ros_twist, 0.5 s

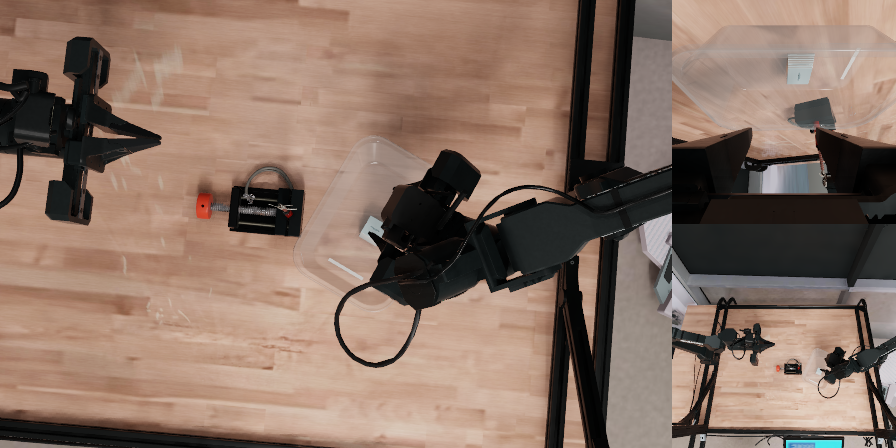R 280 46 97, 61 -25 -75, 40 91 3, 61. Camera 336 136 1054, 1 -7 -100, -100 -10 0

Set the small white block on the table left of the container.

twist: {linear: {x: -0.007, y: 0.002, z: -0.023}, angular: {x: 0.02, y: 0.07, z: -0.02}}
gripper: {position: 0.060}
